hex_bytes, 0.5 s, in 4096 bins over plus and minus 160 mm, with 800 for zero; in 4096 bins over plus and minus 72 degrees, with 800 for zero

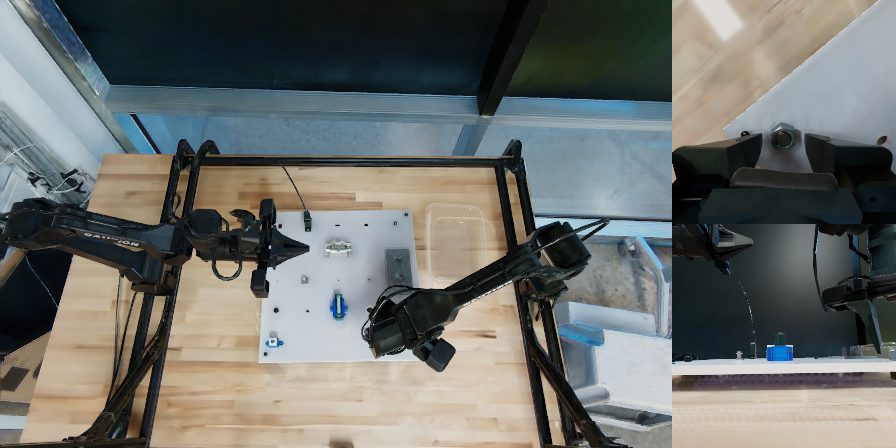R 151 985 174, -1 100 0, -79 0 62, 41. Camera 1033, -1 90 43, 100 1 0

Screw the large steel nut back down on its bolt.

5247A14338007FF8017A3
